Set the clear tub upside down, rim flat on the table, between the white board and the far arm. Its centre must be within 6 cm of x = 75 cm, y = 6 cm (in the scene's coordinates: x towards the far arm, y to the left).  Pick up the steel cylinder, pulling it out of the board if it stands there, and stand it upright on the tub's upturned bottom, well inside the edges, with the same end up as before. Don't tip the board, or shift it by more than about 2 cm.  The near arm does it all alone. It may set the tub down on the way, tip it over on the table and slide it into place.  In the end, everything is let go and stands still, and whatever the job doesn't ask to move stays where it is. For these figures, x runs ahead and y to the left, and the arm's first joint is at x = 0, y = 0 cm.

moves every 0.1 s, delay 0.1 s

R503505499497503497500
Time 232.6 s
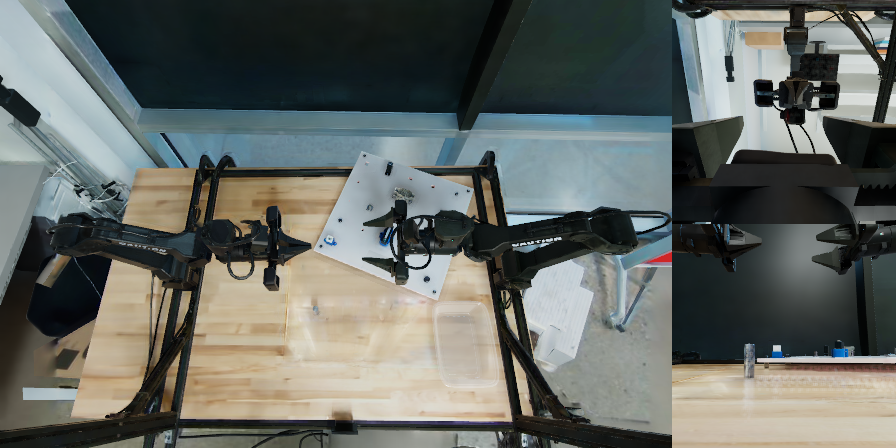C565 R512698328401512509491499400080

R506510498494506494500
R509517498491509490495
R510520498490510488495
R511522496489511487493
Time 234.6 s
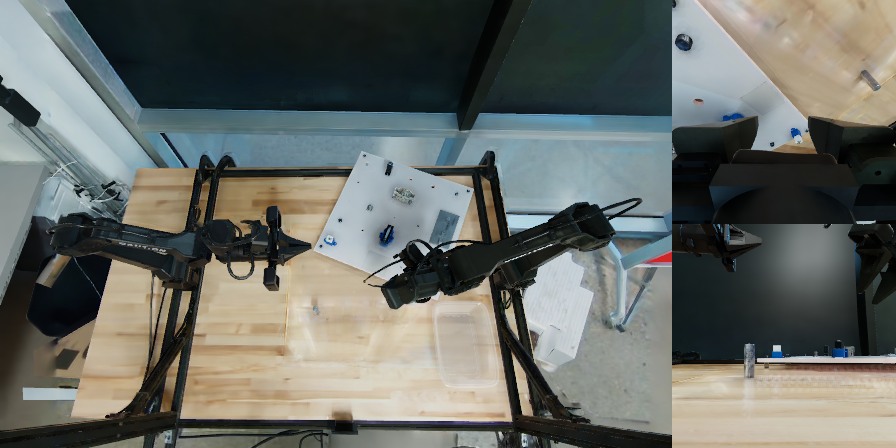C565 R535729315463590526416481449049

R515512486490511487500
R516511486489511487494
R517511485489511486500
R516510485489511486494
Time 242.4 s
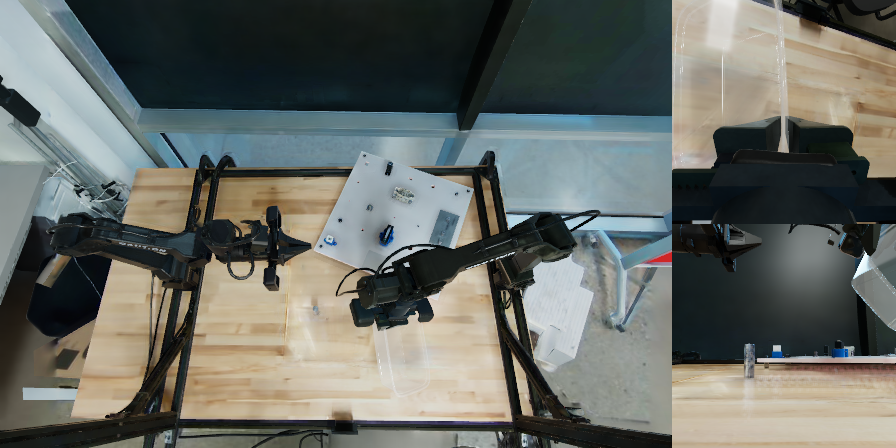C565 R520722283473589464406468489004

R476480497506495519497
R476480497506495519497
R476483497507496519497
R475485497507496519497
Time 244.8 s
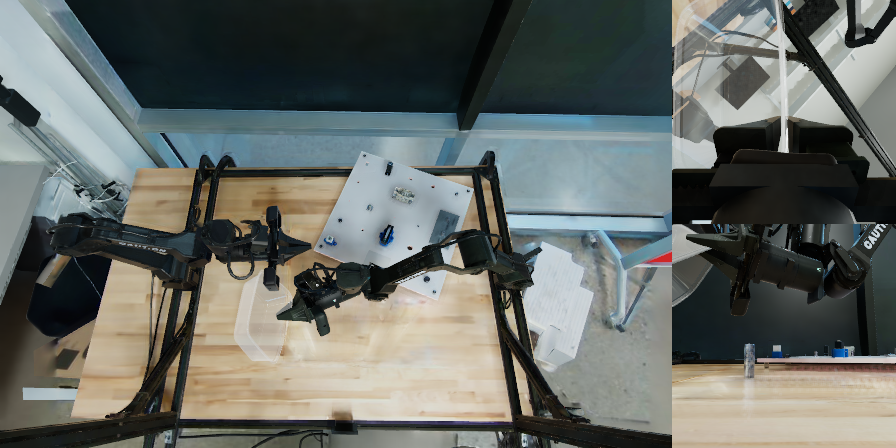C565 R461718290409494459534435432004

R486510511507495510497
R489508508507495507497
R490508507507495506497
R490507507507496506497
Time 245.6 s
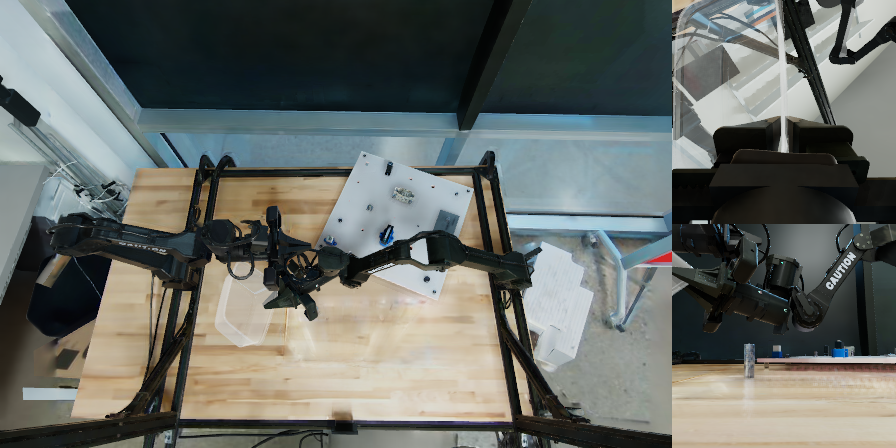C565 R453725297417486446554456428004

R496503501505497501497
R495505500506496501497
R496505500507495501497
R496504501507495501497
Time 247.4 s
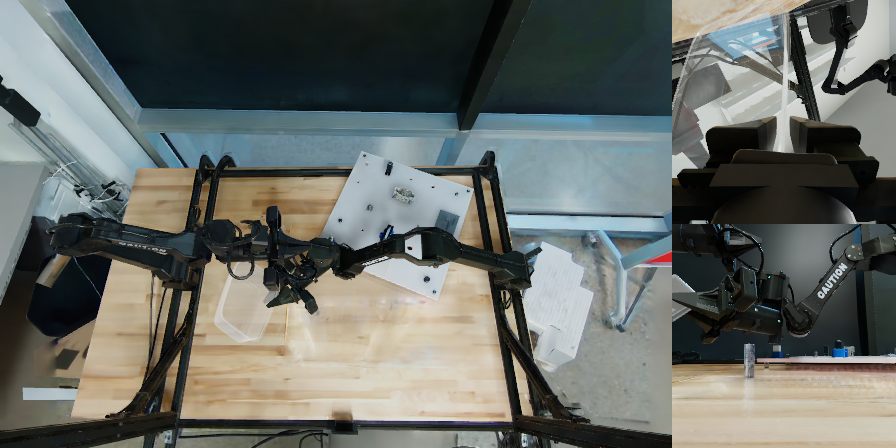C565 R452735301422499438559467426014

R508518514518500490524
R508519514518500490517
R509521516518499490517
R510525518518499490509
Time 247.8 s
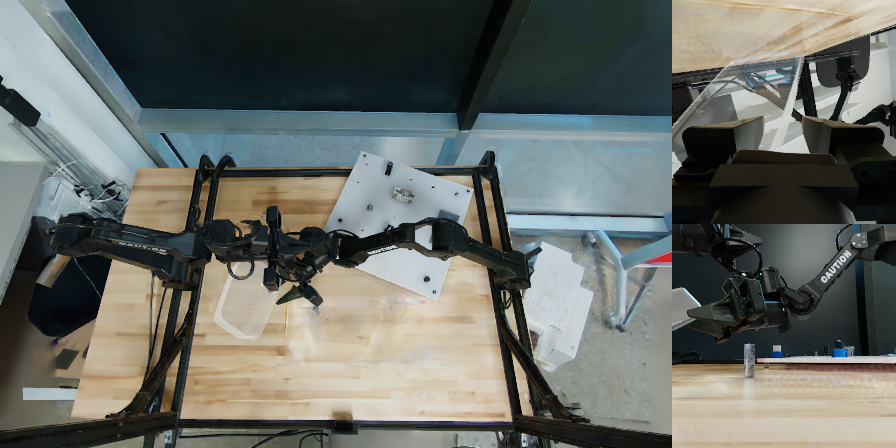C565 R456742307424524440556478420040

R511526520518498490509
R511527522518498491505
R510525522518497491505
R510525521518496490500
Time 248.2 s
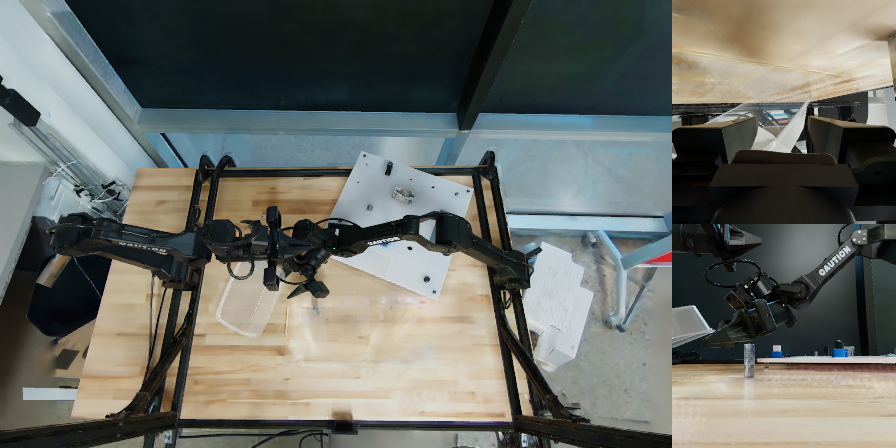C565 R461753316431549447557491418050

R510520521515497491500
R512517520513497492500
R512502518506501498500
R513488517500505503500
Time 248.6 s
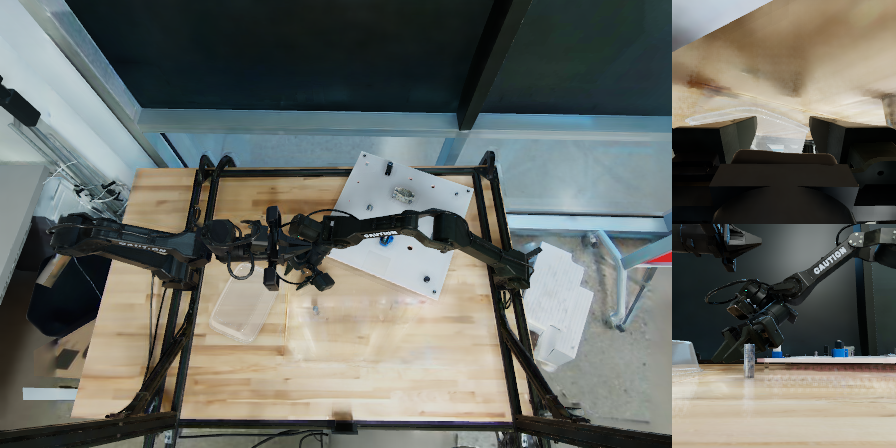C565 R466759324440566455560500420052

R511480498496510508500
R509475482494513511500
R510478470493514512495
R511481471493514513495
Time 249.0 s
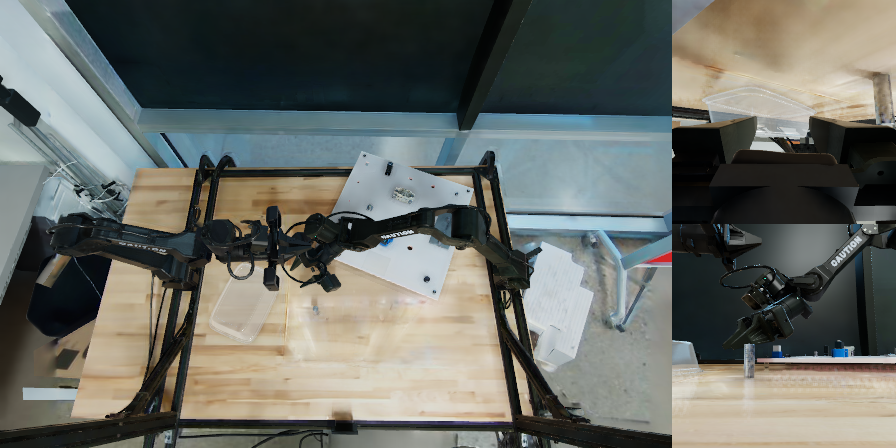C565 R469751321426556462548502412052

R514488472493514513494
R515491474493513513500
R511496483496508508500
R509498488497507506500
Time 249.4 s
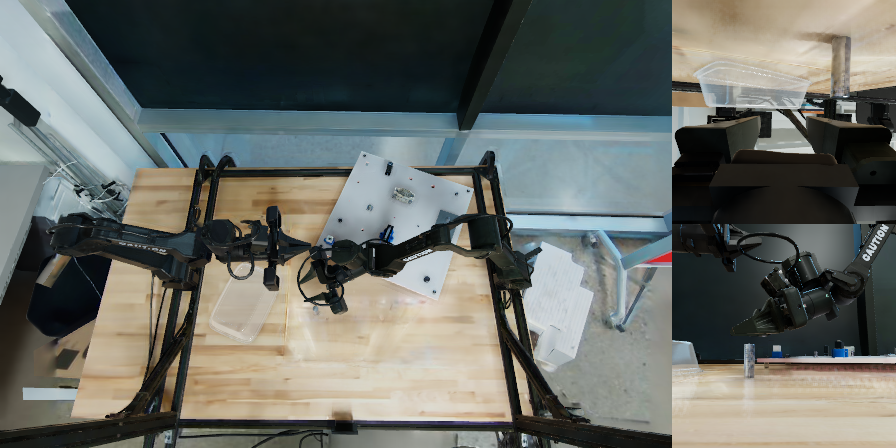C565 R474746310412539472531502405046

R510499489497507507500
R511501486496506507500
R509500489497505506500
R505500494498503503500
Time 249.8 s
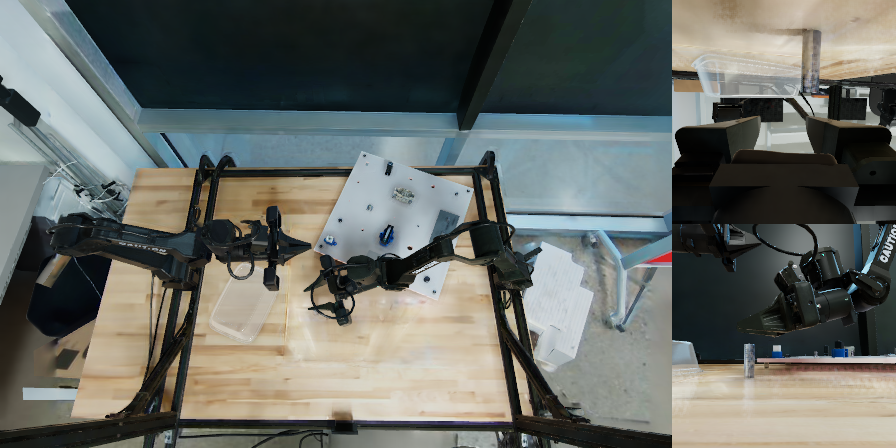C565 R477745305407529479522501403045

R504502495498504503500
R504502495498504504500
R505504495498504504500
R504503495498503504500
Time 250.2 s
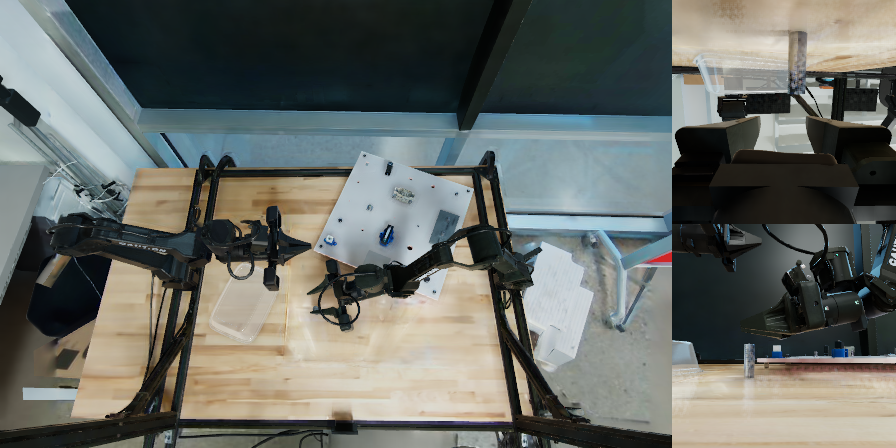C565 R478746303404523483517500401045

R503503496498504504500
R504503496498504503500
R504502496498503503500
R502502498
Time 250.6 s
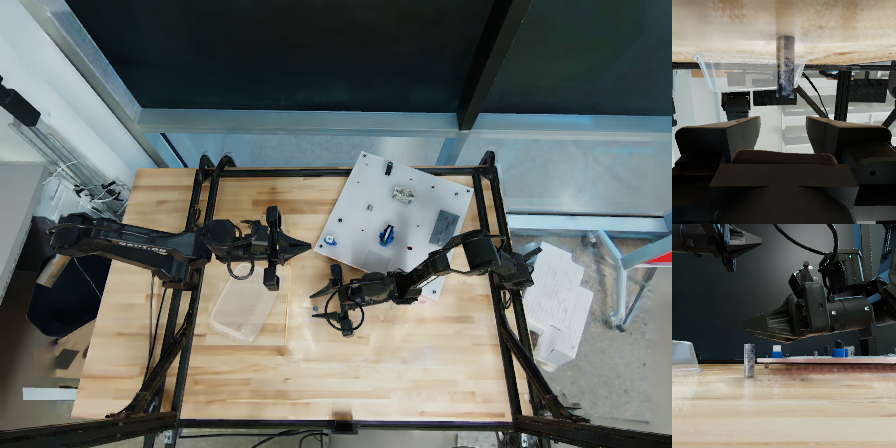C565 R479746301402518487512498401045

hold
hold
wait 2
R499510500
R498519500
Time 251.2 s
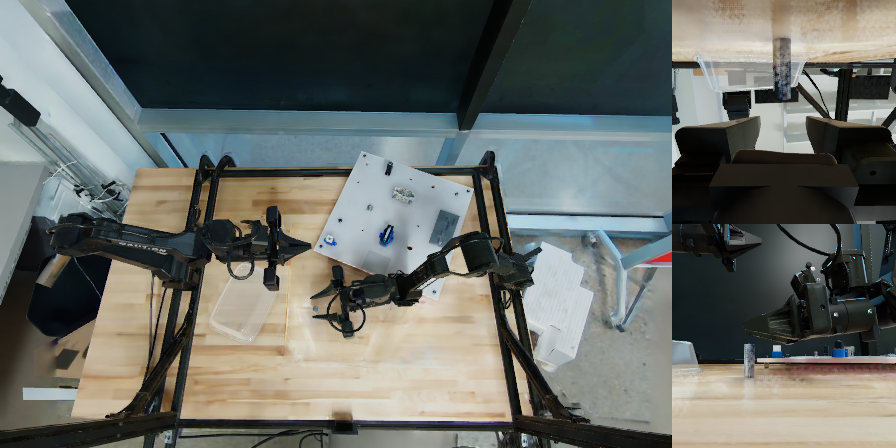C565 R480747301402516488512497401045

R498522500
R497521500
R498512500500500500460
R499503499500499500460
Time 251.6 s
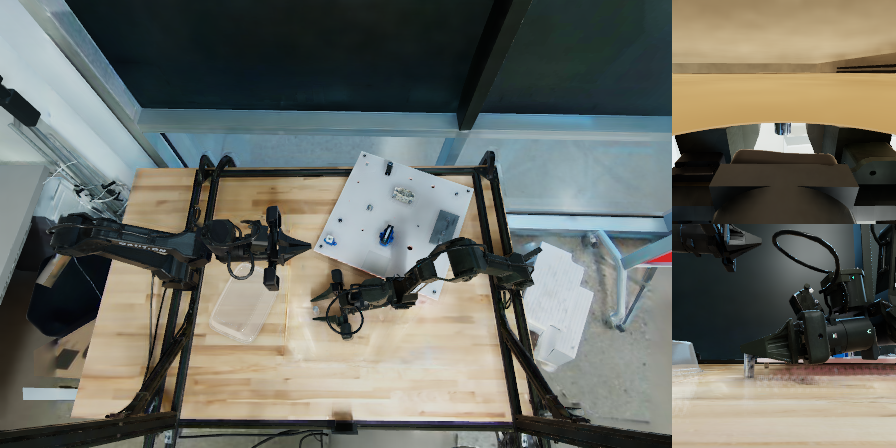C565 R479755301402517488511497401039

R501500500500500500468
R500500501500500500486
R500500501501500500486
R500499500500500500486
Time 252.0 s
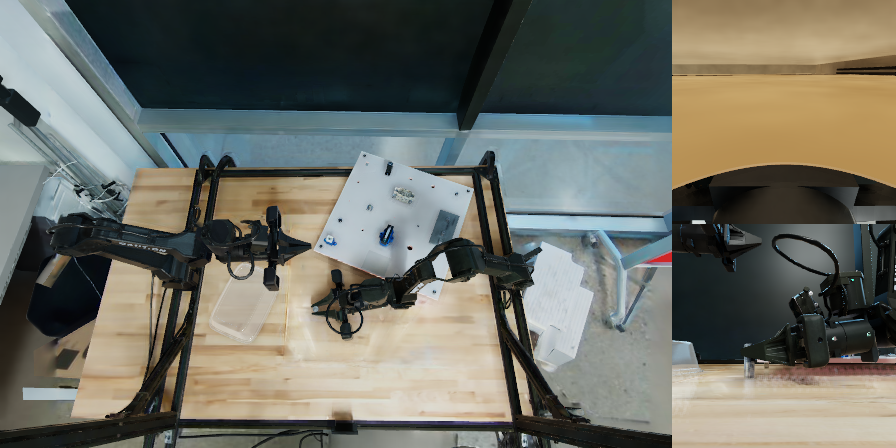C565 R479756301402517488512497401016

R501489500
R501477500
R494462502
R488452503
R491468501
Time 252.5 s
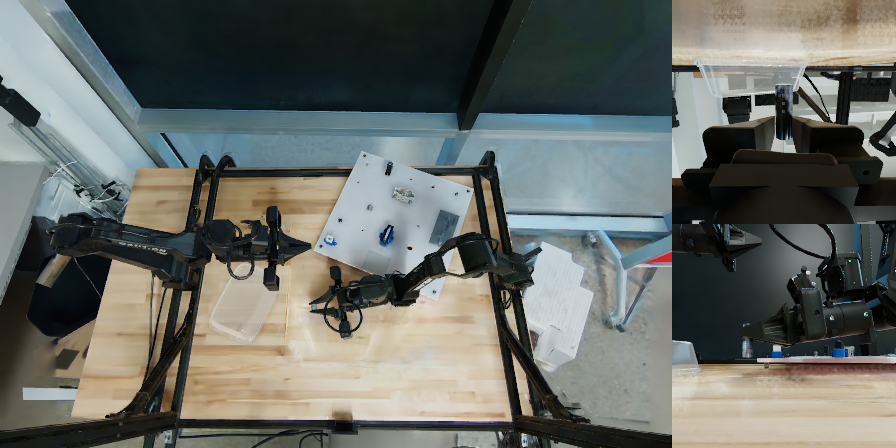C565 R477746301402517488511497401016

R497489501
hold
hold
hold
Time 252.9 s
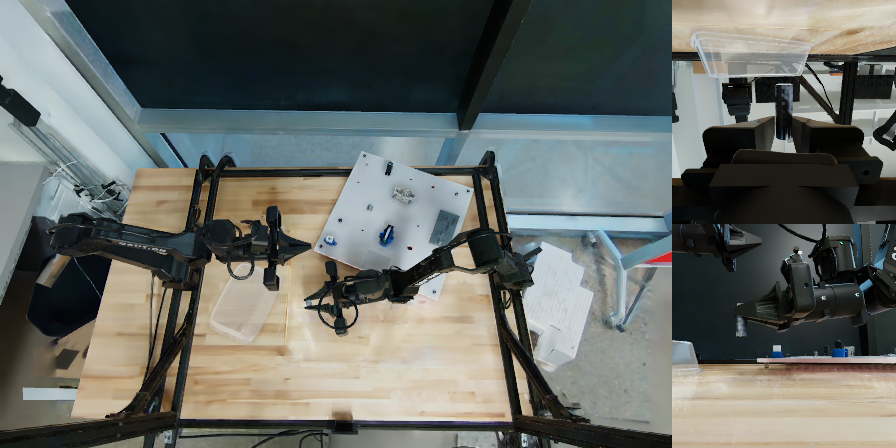C565 R475740302402517489511497401016

hold
R486501505500502501490
R472502509500505503490
R476502507500505503490
R477497508500505502490
R471491509499505503490
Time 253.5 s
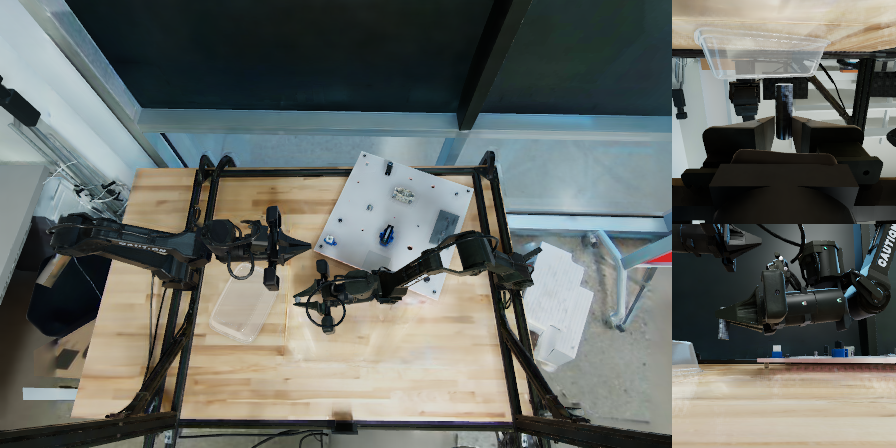C565 R467741304401514494506498400016

R471490509499505503490
R470482511499506502490
R466473512499507501490
R463480512500507499490
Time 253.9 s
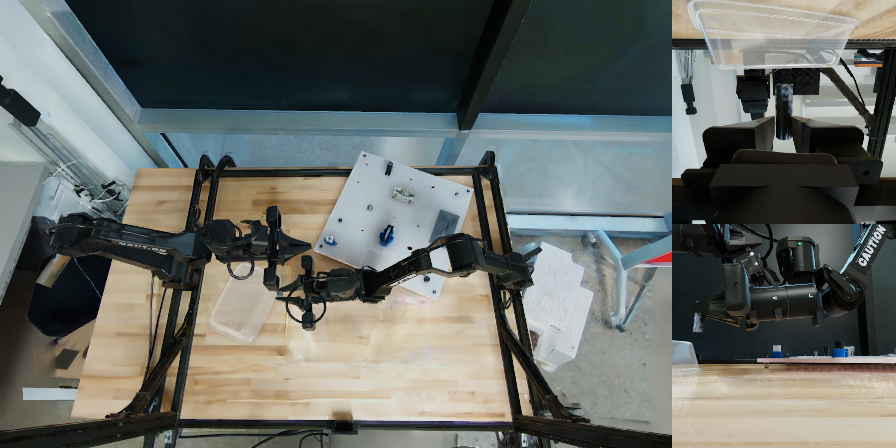C565 R455736308401512500499497400016

R466493512500506498490
R471503510500504497490
R483502505
R488503503500502499490
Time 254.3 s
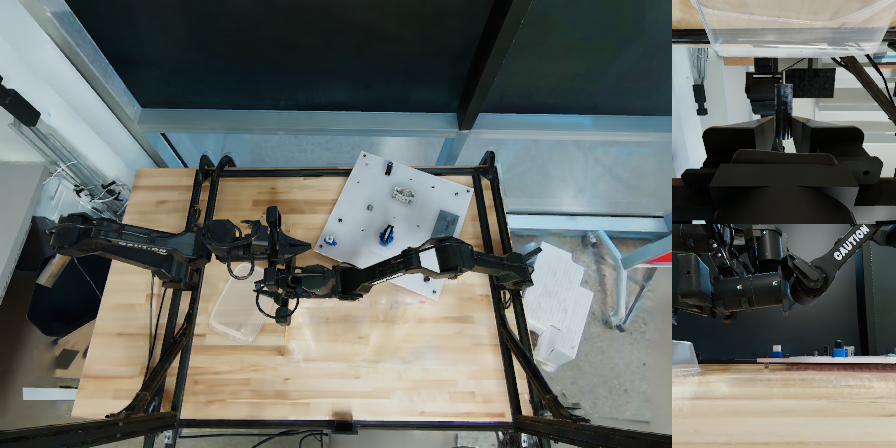C565 R442733312401514507492497400016

R488507504
R491506502
R497501500
hold
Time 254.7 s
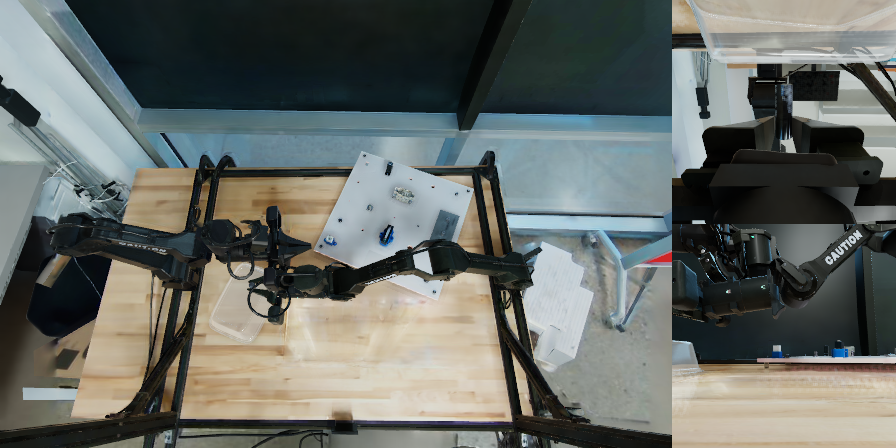C565 R439736313402515509490497401016

hold
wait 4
R496507501
R493513501500500499490
R487511501500499499490
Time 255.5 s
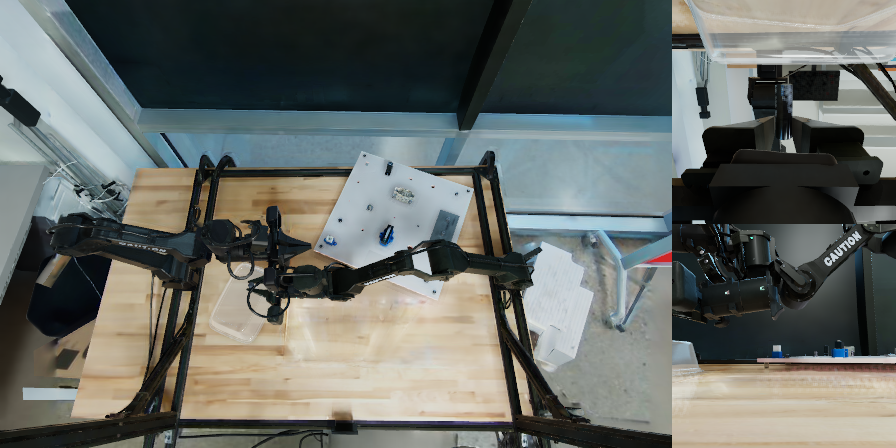C565 R438737313402515509490497401016

R484507502501498499490
R489504501
R496504500
R500506499
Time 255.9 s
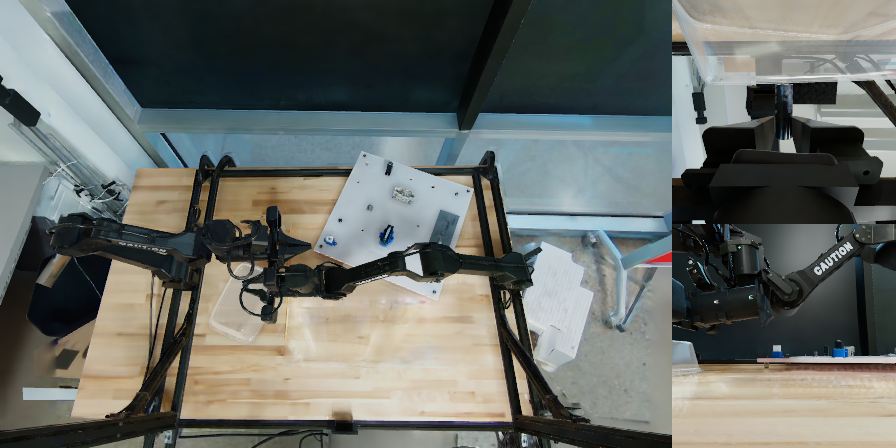C565 R433740314402516508492497400016

R500505499
R500504499500500499529
R500502499500500499529
R500502500500500500524
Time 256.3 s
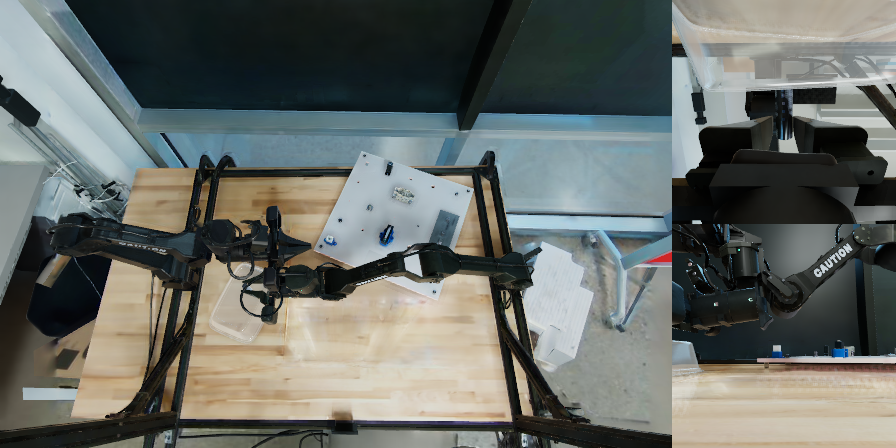C565 R433741314402516507492497400029

R500501500500500500506
hold
hold
hold
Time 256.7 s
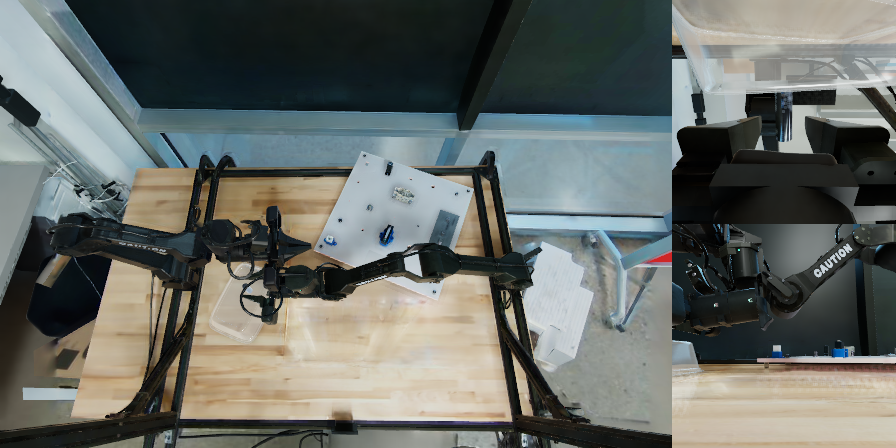C565 R433741314402517507492497400044

R509500500
R518498500
R526497499
R527493499
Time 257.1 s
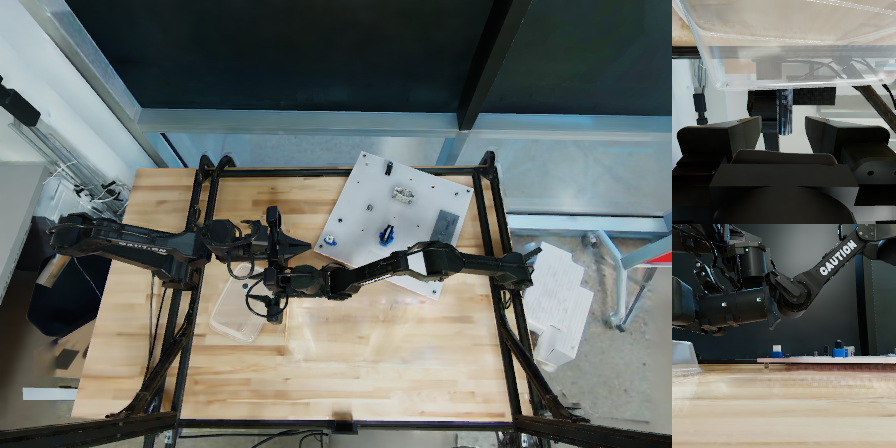C565 R438741314402517507492497400044

R524493499
R519493499
R515494499
R512495499
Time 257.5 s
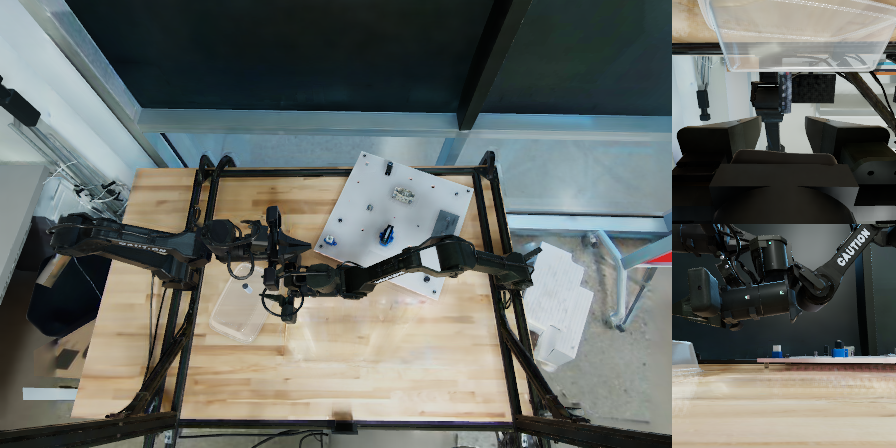C565 R447738314402517507492497400044

R509495500
R507496500
R506498500
R506498500
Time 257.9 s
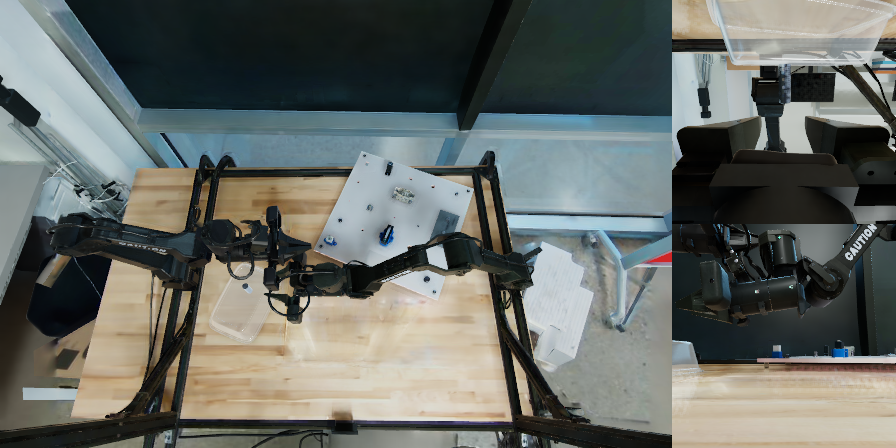C565 R450736313402517507492498400044

R506497499
R506497499
R504499500
R502499500
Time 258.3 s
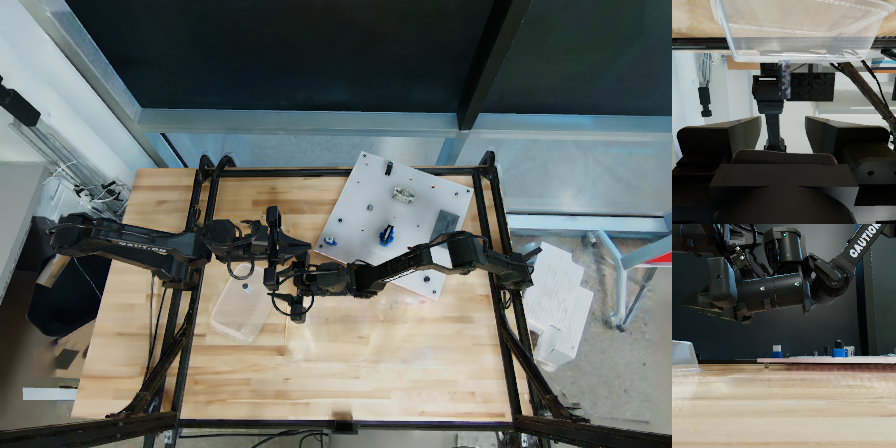C565 R452734313402516507492498400044

hold
hold
hold
hold
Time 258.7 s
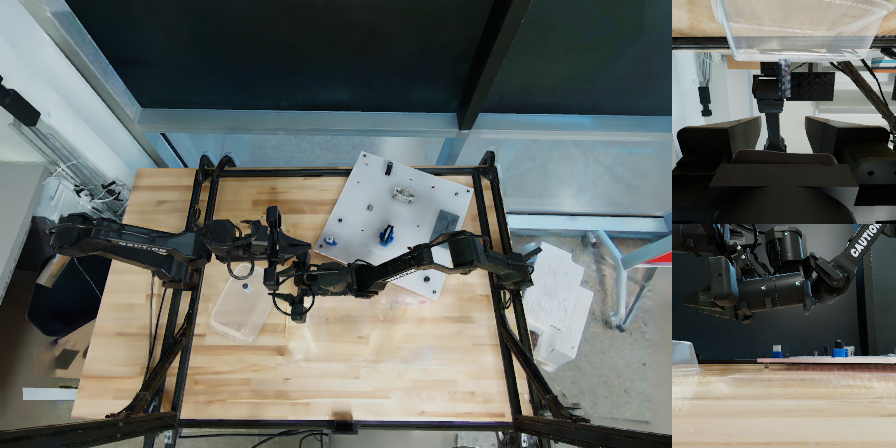C565 R453734313402516507492498400044

hold
hold
hold
hold
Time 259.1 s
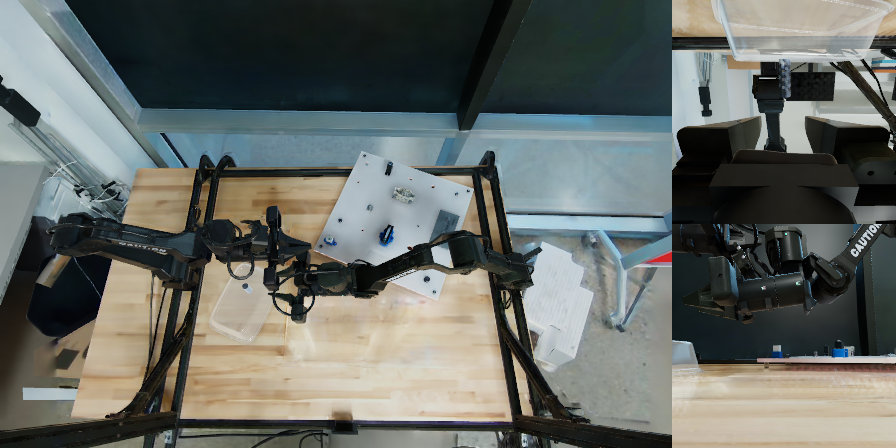C565 R453734313402516508492498400044

hold
hold
hold
hold
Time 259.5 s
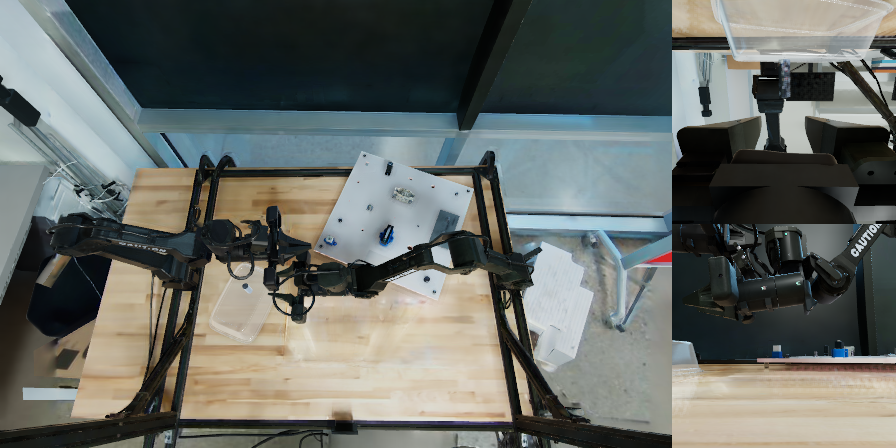C565 R453734313402516507492497400044

done
